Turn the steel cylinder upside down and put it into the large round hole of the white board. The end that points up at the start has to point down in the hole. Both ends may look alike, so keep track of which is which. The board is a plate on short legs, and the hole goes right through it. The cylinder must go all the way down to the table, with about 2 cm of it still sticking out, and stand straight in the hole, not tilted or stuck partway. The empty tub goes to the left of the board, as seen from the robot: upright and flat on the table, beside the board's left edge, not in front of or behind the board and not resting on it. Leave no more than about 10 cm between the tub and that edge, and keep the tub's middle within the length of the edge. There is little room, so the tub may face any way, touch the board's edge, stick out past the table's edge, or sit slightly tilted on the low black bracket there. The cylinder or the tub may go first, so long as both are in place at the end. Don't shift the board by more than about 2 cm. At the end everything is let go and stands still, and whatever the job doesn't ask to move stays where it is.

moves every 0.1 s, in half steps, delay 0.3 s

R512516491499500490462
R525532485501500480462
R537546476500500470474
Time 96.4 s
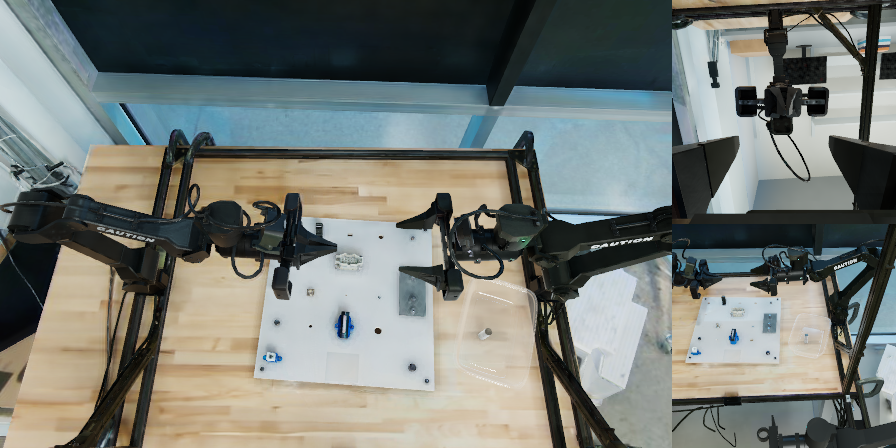C565 R525684325400505500500495400080

R543552476500502466494
R533540480499502474500
R533540480499502474500
R541548476498500468500
R533538482501500474500
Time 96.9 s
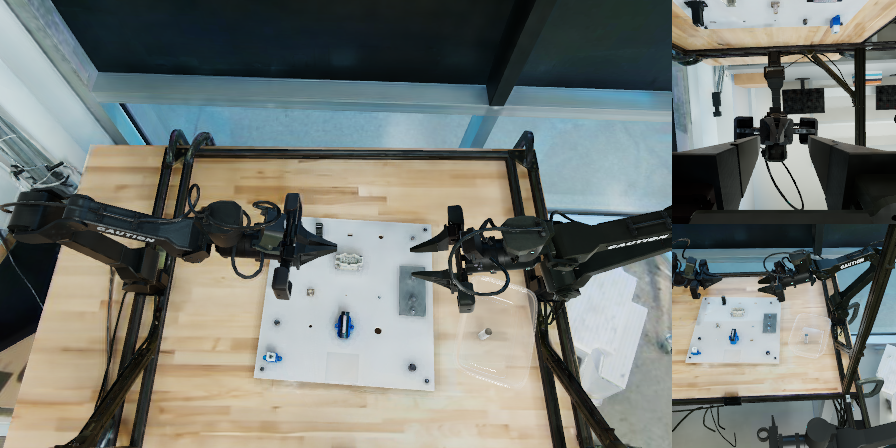C565 R533694320404527501498496400043

R533538482501502474500
R539546478500502466500
R529534484499502476500
R527534484499500474500
R535544478500500466500
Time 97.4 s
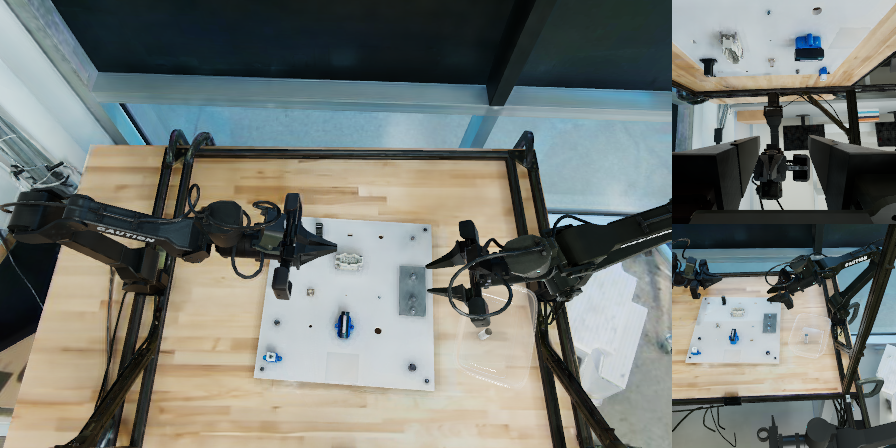C565 R543704315414550502496496400043

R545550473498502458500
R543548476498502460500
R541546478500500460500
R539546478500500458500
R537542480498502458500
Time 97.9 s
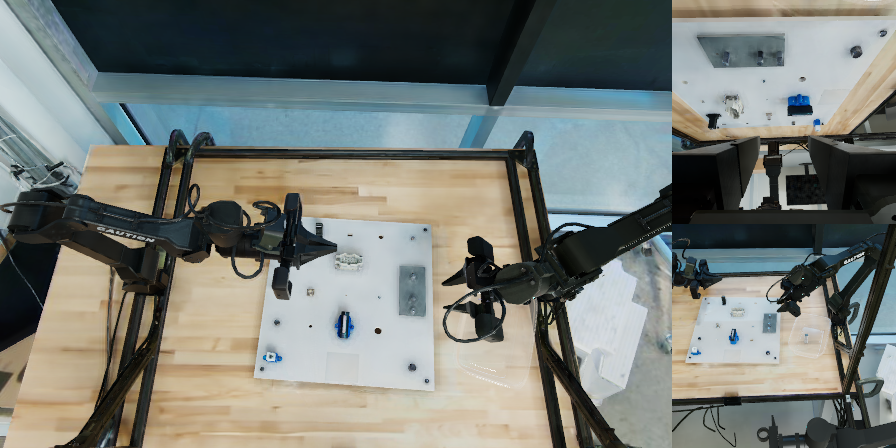C565 R553714309432573501494496400043

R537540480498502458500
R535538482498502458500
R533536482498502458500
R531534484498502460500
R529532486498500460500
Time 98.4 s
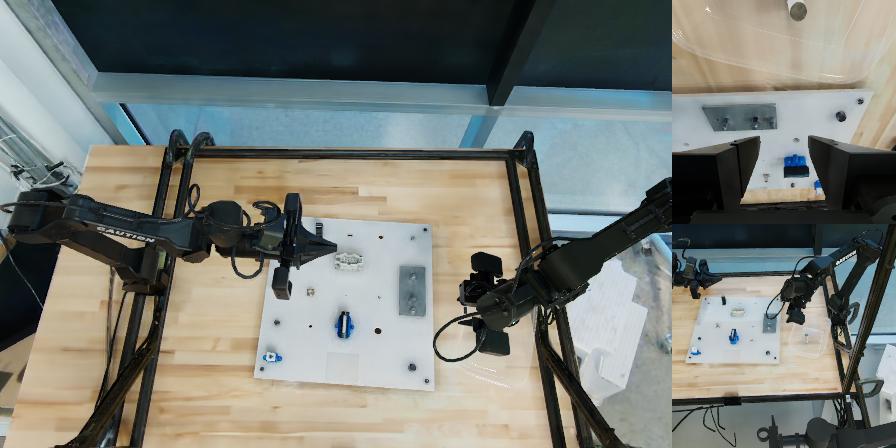C565 R562724304462593501492498400043

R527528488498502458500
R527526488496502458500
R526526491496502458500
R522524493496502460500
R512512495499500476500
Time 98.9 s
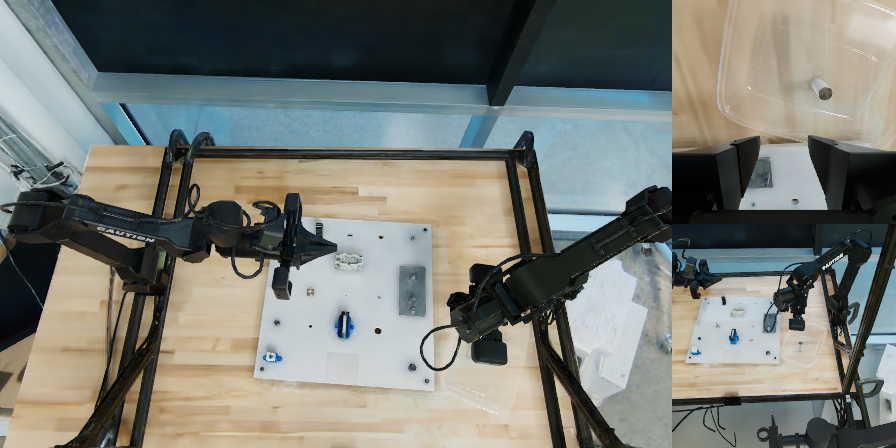C565 R570731301497600499489499401043

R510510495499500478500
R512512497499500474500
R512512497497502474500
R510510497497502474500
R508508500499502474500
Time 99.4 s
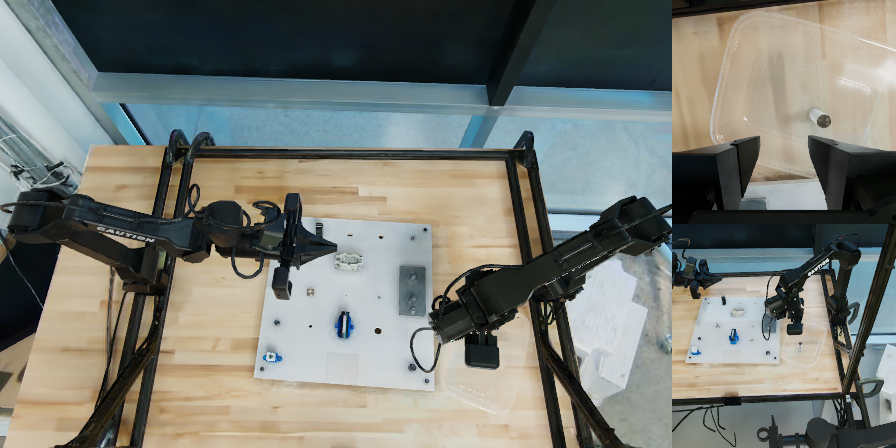C565 R573735300523597497487500401043

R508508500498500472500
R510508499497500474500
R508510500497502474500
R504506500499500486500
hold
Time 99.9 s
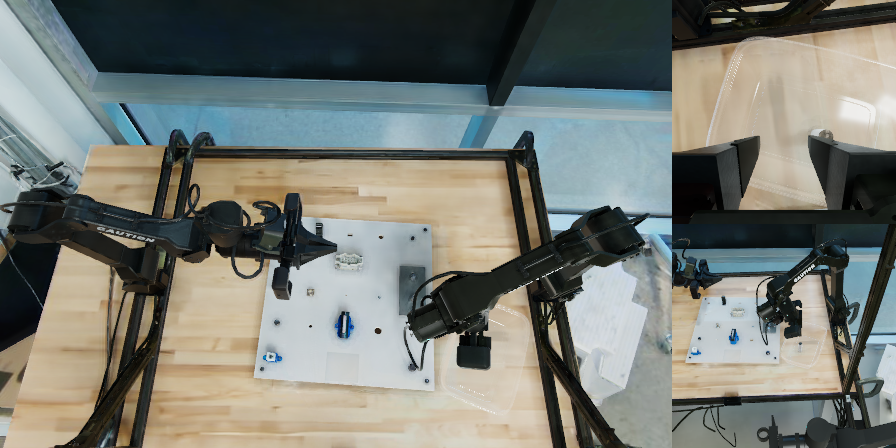C565 R576737299544590494486500401043

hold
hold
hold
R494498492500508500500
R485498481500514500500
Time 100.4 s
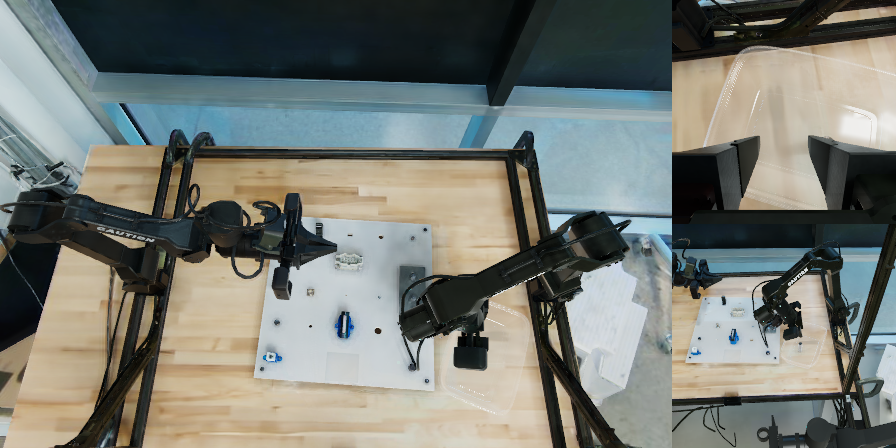C565 R576738299550587493486500401043

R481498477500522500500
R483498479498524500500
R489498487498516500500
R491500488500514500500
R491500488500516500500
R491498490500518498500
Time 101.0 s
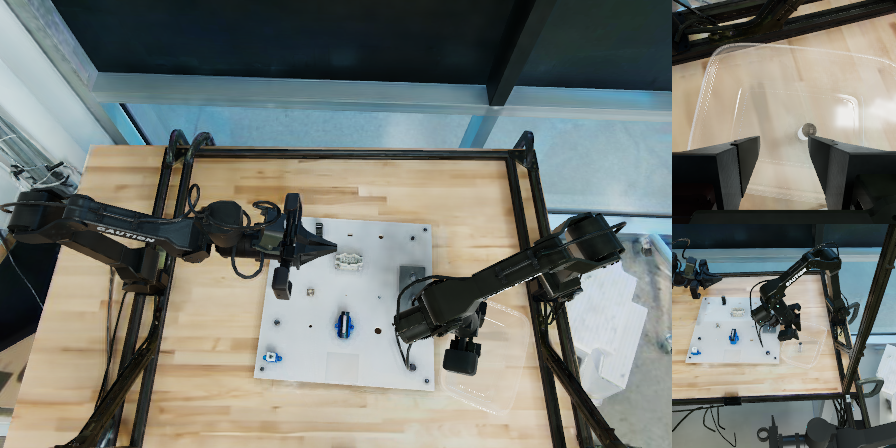C565 R573737295548587485470500404043

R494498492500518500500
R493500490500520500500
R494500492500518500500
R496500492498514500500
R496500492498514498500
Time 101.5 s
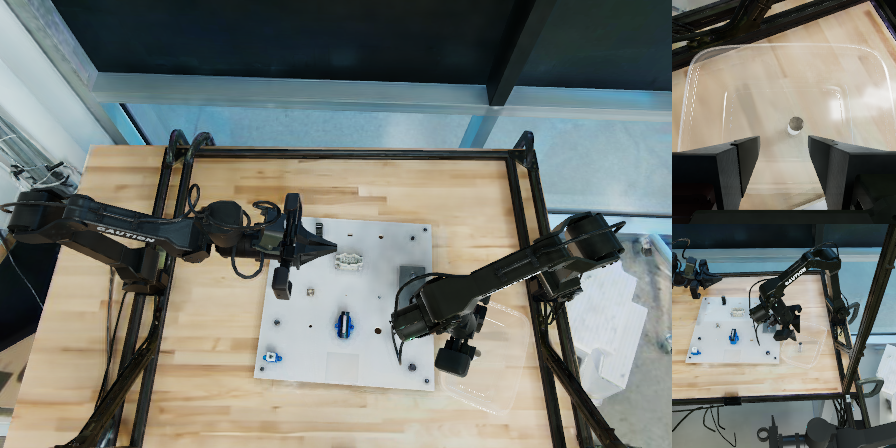C565 R571737292545587479457500410043

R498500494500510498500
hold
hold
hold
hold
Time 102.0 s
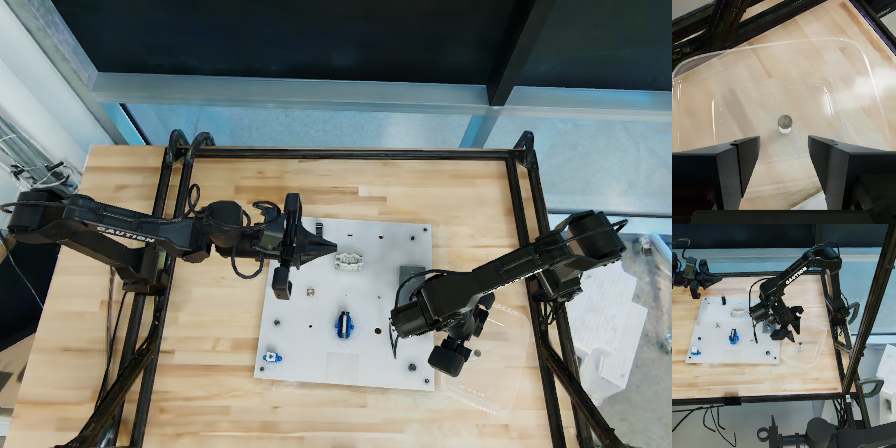C565 R570737291543586474448501414043

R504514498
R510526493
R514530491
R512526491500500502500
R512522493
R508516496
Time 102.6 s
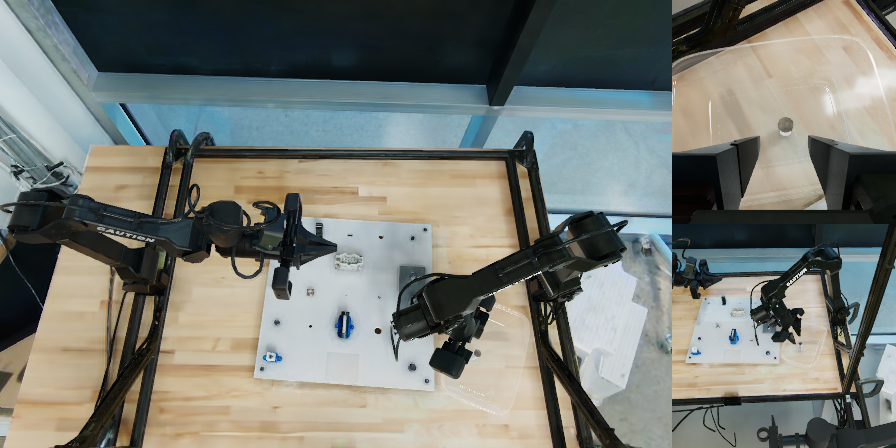C565 R571741290543587475449500414043

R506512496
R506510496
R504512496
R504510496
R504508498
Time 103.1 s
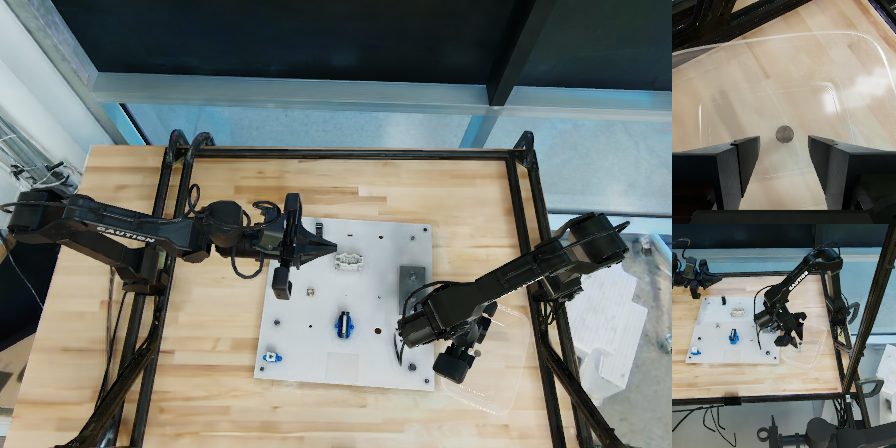C565 R573745288542587475449500414043

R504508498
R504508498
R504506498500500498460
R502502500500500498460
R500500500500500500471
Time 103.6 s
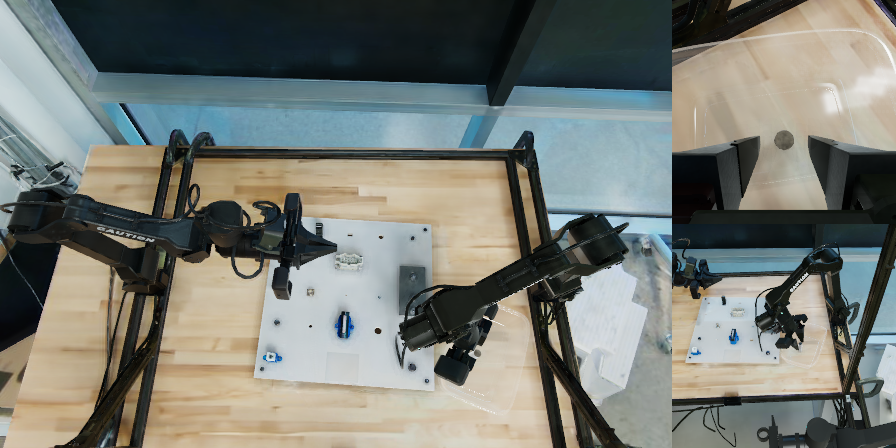C565 R574747288542587475449500414043

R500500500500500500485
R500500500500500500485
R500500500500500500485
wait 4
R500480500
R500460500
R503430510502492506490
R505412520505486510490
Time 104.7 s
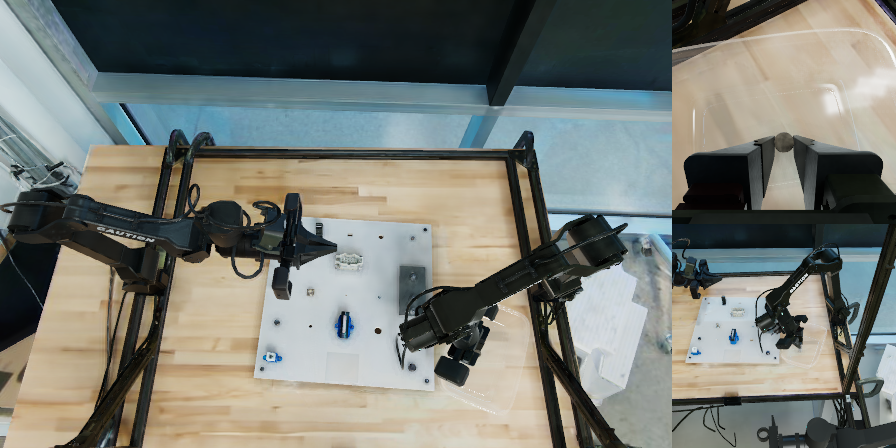C565 R574746288543587475449500414016

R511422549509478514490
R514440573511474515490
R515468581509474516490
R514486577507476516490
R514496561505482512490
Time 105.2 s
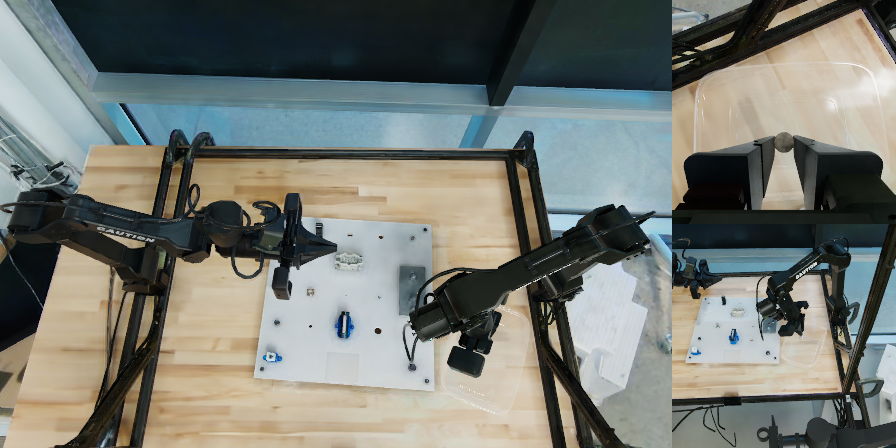C565 R576729296538591485461501408016

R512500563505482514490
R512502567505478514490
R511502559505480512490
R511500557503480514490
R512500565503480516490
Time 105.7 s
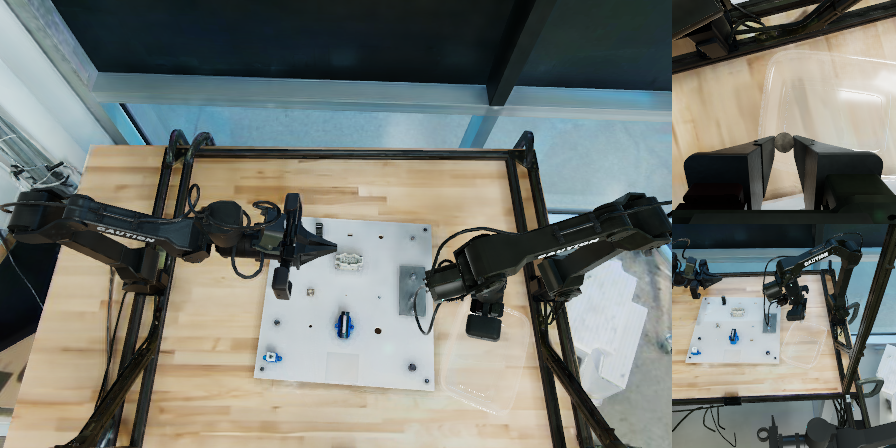C565 R579727314528596494479500402016

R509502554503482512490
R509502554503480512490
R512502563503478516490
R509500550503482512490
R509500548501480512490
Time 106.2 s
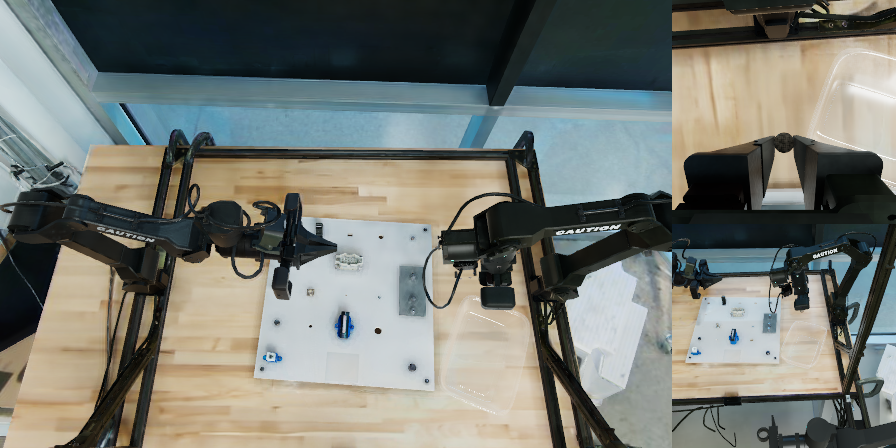C565 R582727328518598499494500400016

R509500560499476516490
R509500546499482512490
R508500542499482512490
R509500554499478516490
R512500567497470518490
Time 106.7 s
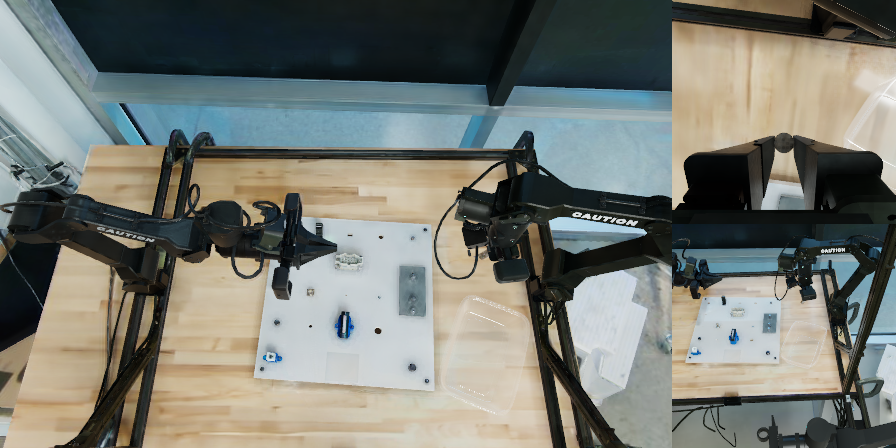C565 R584727342505600501514501401016

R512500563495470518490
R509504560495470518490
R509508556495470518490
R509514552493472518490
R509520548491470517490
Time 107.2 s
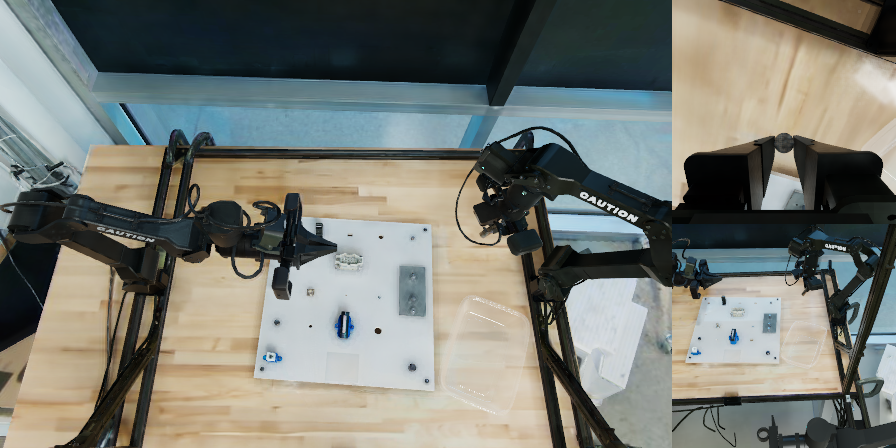C565 R586727357490599496535500406016

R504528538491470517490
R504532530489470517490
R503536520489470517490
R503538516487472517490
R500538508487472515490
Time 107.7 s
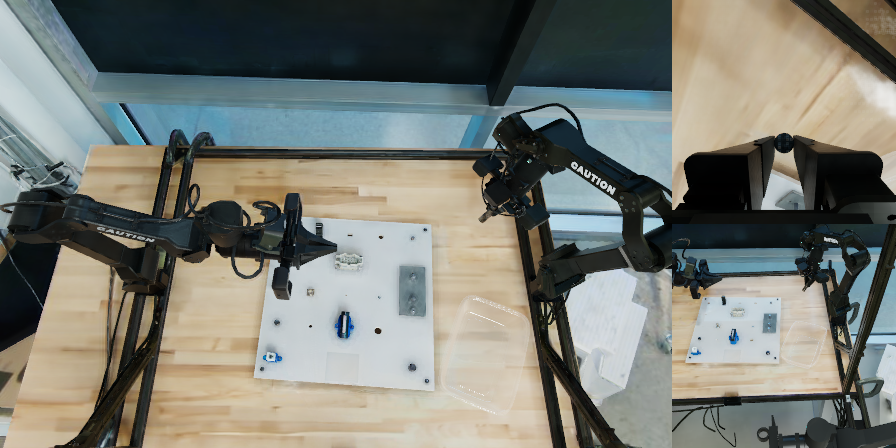C565 R588733367477596484556500417016

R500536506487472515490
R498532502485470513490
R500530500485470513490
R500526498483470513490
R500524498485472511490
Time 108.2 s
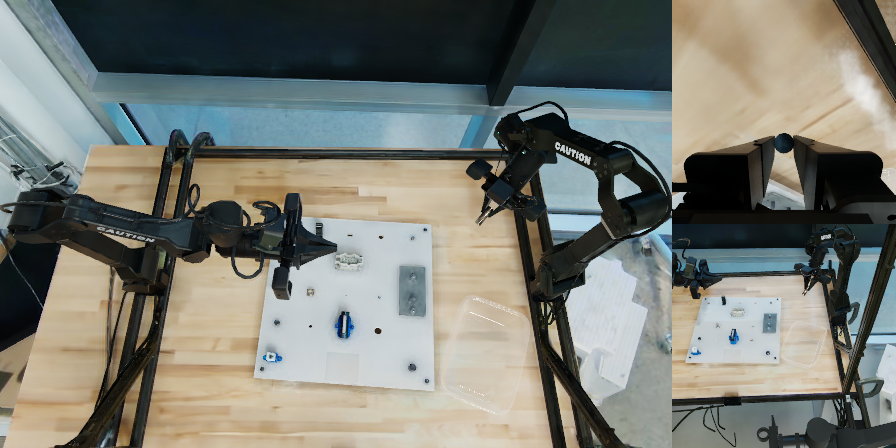C565 R588743370470589466575500434016

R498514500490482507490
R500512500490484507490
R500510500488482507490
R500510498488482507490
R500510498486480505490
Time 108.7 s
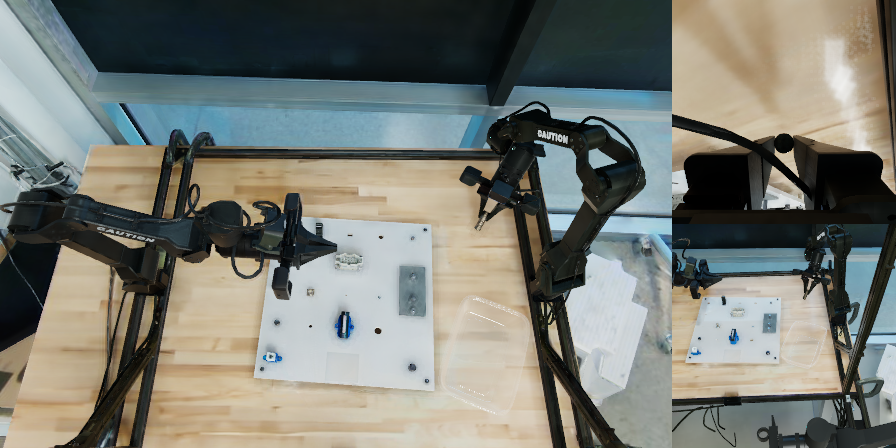C565 R588748369471582451586500450016

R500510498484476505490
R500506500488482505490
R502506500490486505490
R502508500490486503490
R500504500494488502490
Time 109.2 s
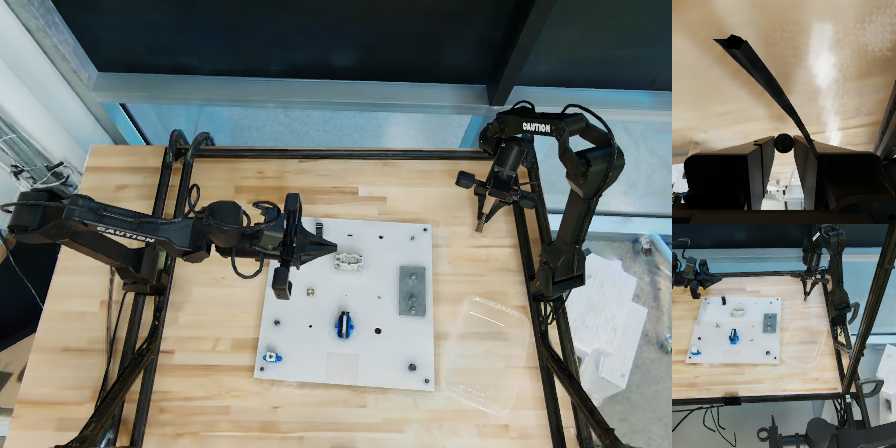C565 R588750369477574437594501467016

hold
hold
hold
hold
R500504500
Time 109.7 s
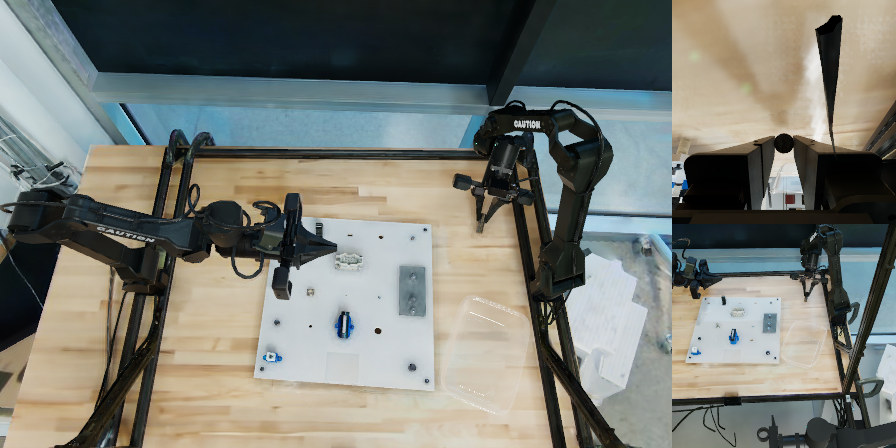C565 R588751369480571433596501473016

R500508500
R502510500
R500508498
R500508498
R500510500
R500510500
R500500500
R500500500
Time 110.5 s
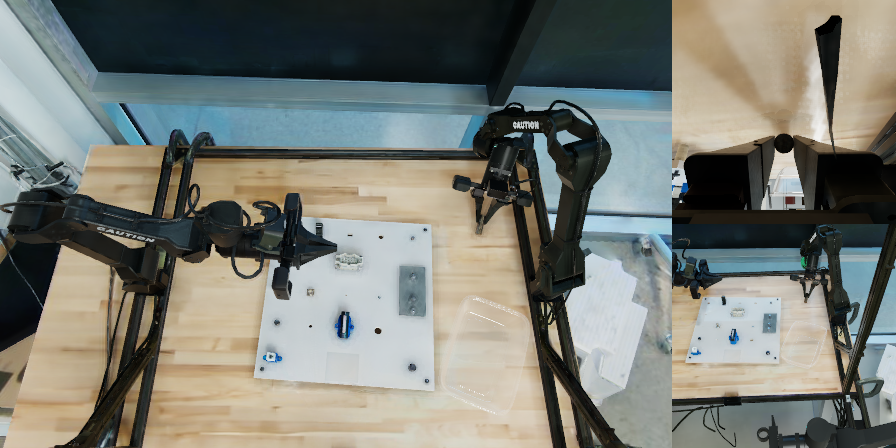C565 R588753369480571433596501473016

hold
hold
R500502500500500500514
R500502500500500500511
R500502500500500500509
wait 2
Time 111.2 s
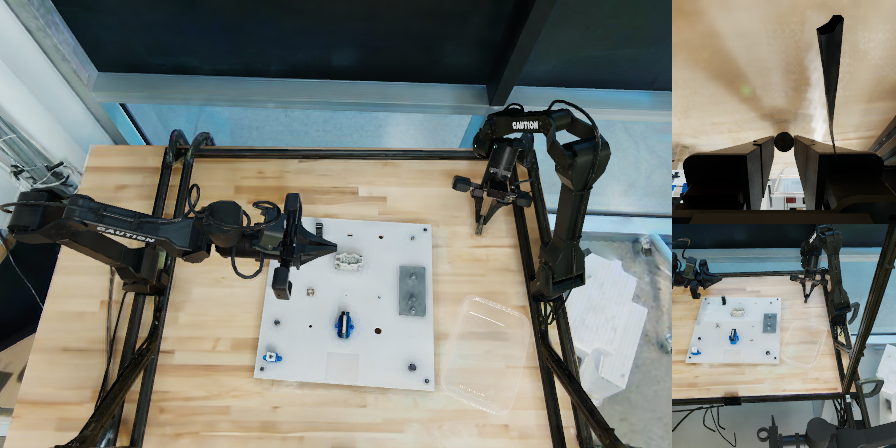C565 R588754369480571432596501472026

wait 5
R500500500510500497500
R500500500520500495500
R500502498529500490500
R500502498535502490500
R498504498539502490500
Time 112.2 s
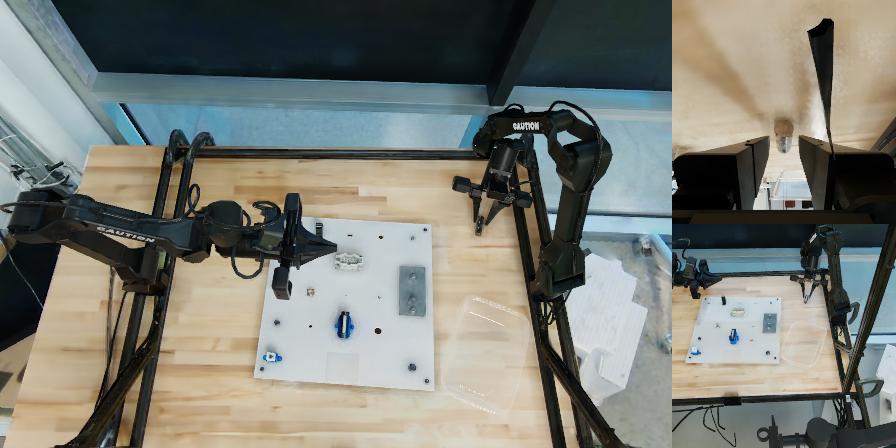C565 R588754369481575437596501473026

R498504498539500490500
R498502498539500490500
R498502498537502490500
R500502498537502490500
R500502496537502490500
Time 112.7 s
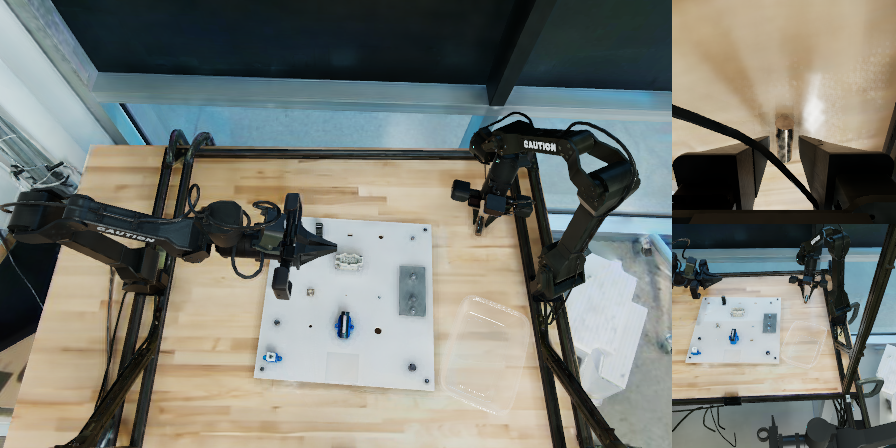C565 R587754368489593465596501473026

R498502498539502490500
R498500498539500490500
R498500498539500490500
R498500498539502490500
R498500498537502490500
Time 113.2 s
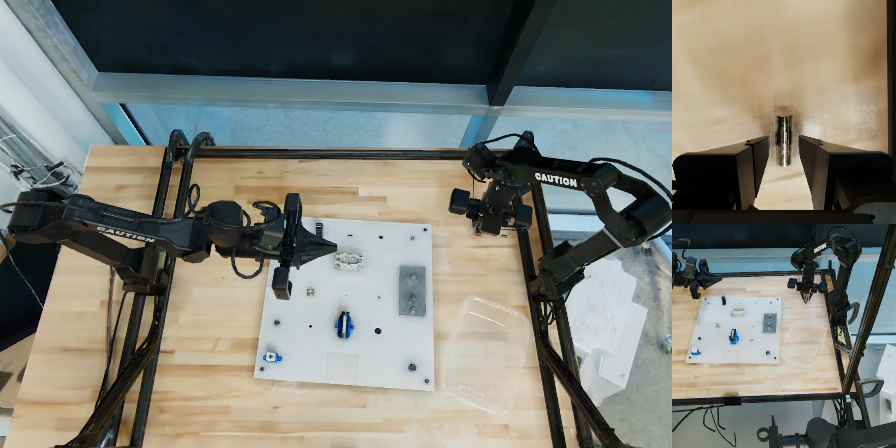C565 R587755368498600497596501473026

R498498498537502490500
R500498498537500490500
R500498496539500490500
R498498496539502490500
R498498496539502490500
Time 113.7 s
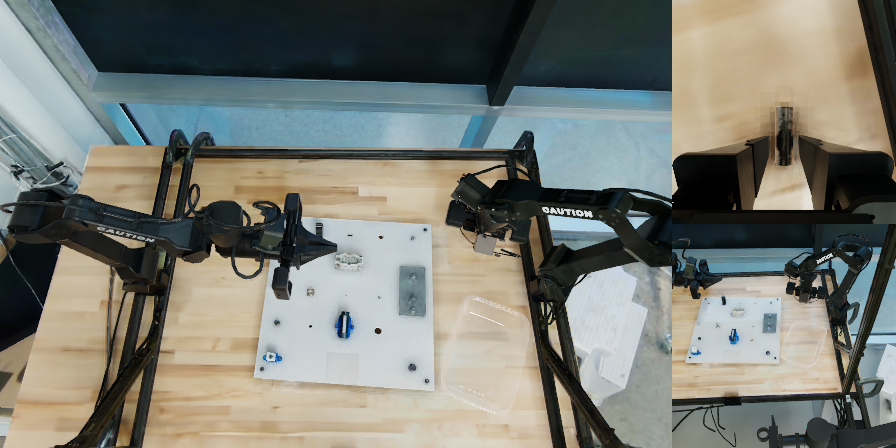C565 R587754367508595531596501473026

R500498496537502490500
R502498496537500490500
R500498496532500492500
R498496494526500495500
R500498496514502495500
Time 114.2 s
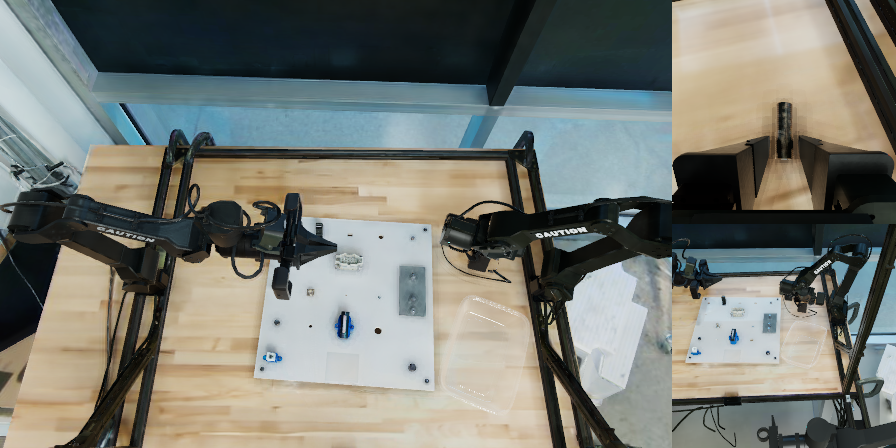C565 R587754366516578560596500474026

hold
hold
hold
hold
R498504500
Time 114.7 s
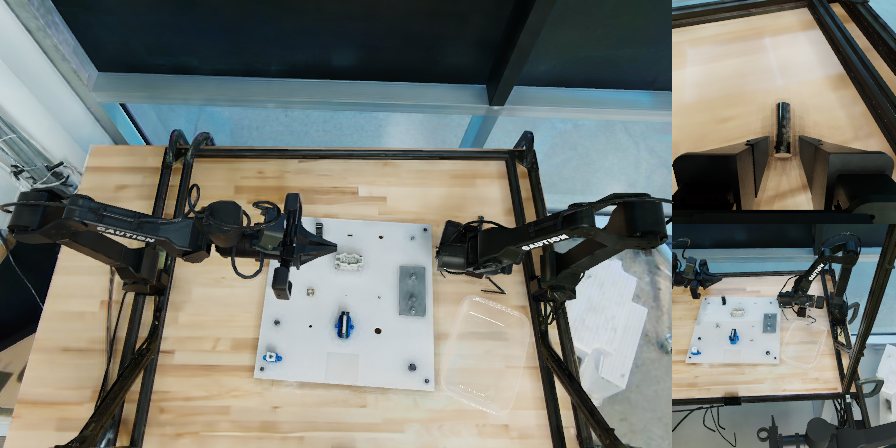C565 R587753366519570569596500473026

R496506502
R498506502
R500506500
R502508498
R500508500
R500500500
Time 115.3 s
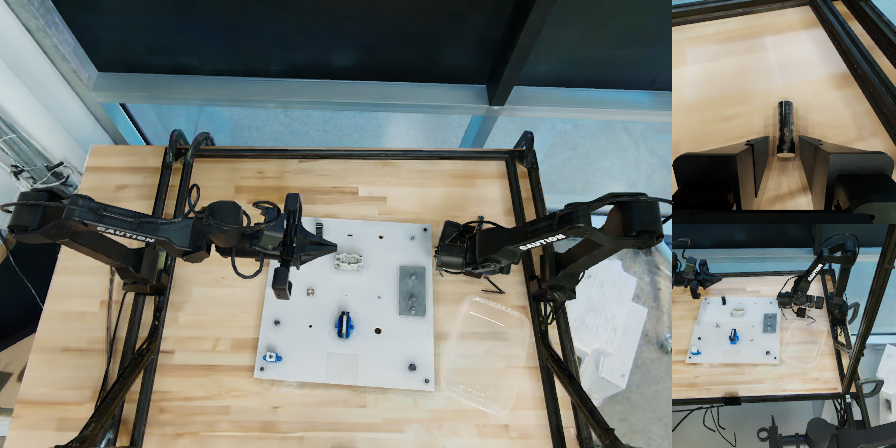C565 R586754366519570569596500473026

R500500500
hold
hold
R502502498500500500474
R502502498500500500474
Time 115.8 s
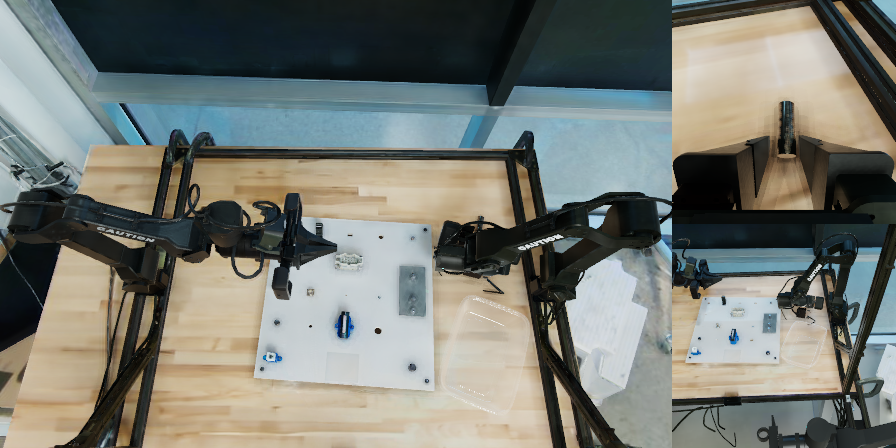C565 R586754366519569570596501473026

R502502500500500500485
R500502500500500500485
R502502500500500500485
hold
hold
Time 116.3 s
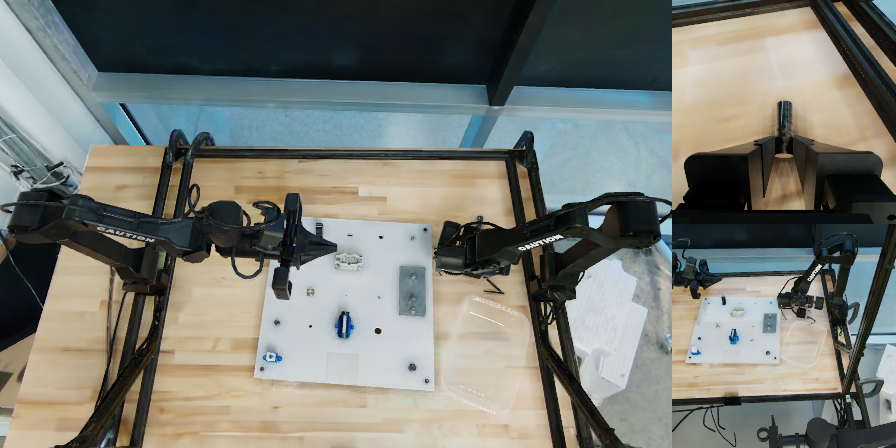C565 R586754366519569570596501473016

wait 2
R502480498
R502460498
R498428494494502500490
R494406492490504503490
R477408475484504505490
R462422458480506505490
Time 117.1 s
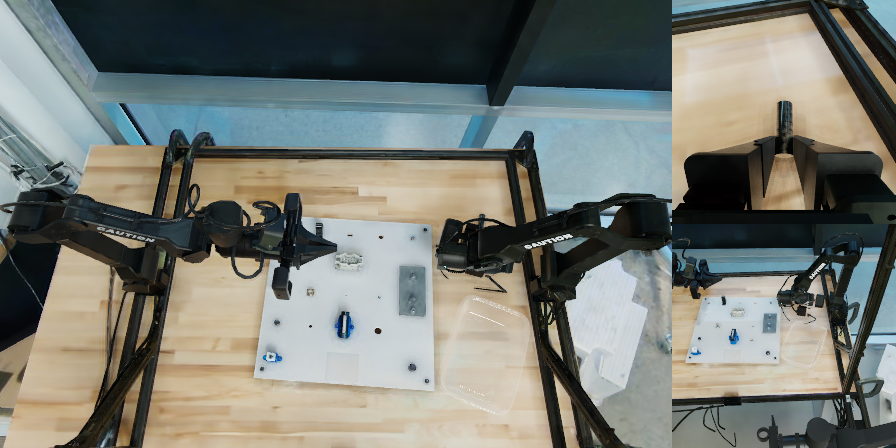C565 R586747366518570569596501473016

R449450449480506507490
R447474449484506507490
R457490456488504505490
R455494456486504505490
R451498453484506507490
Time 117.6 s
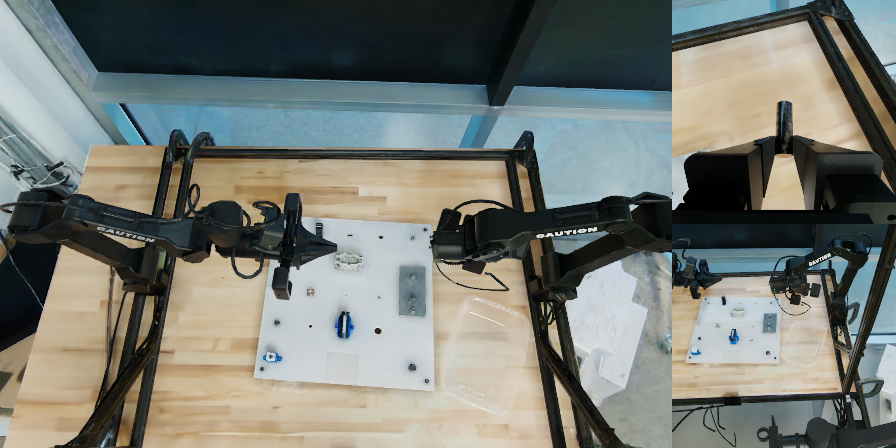C565 R576731356519580557595500468016

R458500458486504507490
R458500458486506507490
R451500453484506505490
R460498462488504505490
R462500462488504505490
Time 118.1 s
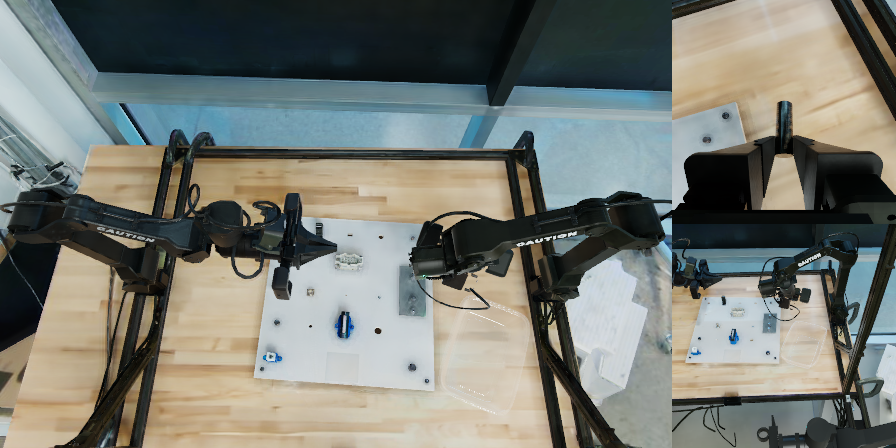C565 R566731345517587547594501465016

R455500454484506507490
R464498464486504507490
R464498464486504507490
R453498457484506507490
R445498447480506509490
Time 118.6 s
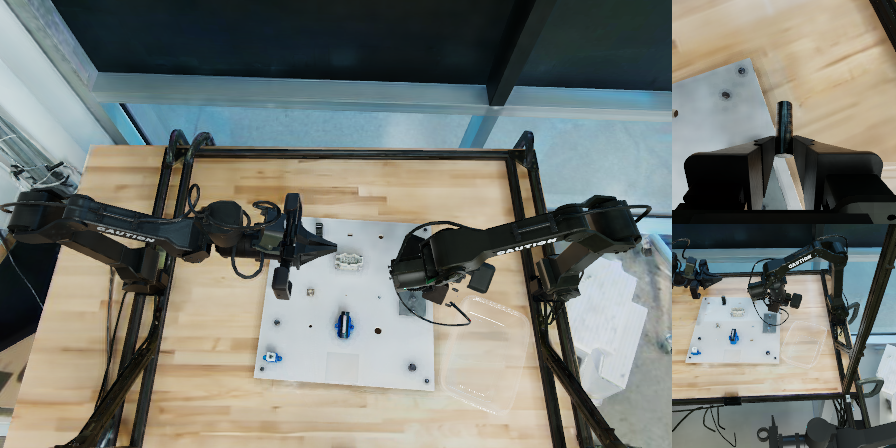C565 R555731335514593535591501460016

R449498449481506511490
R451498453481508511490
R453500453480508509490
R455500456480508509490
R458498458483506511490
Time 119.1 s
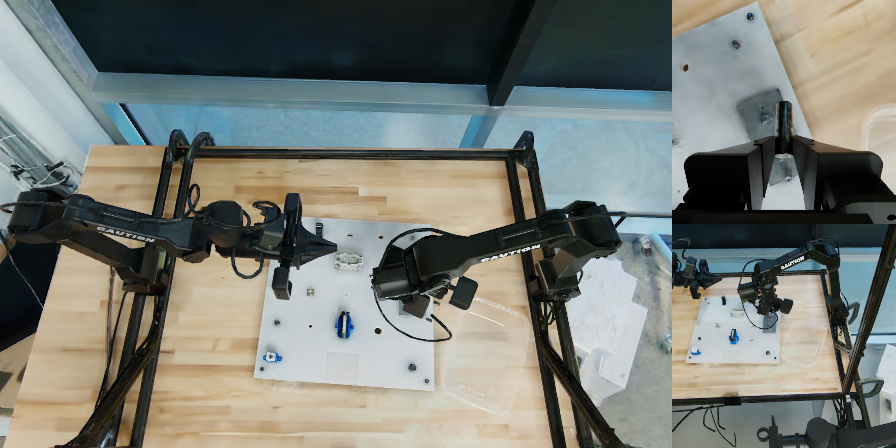C565 R543731323509598520589501455016

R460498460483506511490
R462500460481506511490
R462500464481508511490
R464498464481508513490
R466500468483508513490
